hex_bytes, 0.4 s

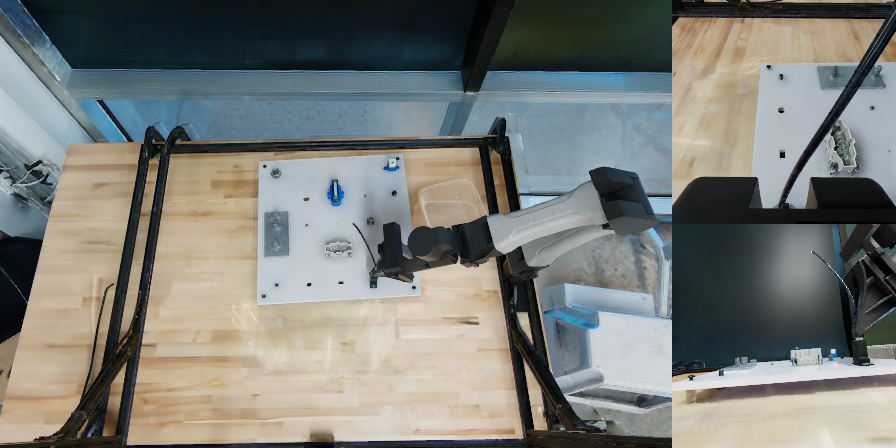R 81 981 296, -83 56 -2, -2 0 100, 6. Camera 1069, -1 92 39, 100 1 0

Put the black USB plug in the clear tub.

82D7FD7E68037FE805FFF
